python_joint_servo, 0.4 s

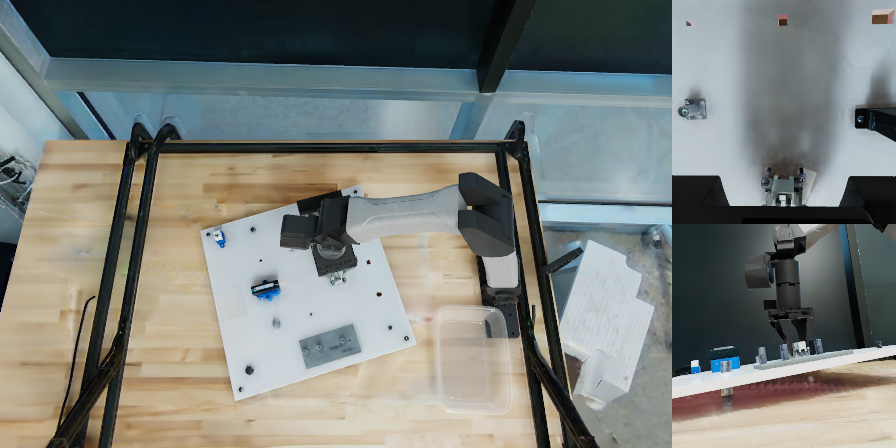R joints -7 111 84 -60 10 68, 357 -33 62, 4 -18 -98, -97 -26 1, 27. Camera 367 293 1086, -1 -39 -92, -100 1 1
arm.servo_j([-0.118, 1.942, 1.470, -1.045, 0.181, 1.182])
arm.gripper.move(0.027)

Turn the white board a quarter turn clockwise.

arm.servo_j([-0.066, 1.855, 1.326, -1.101, 0.207, 1.535])
arm.gripper.move(0.000)
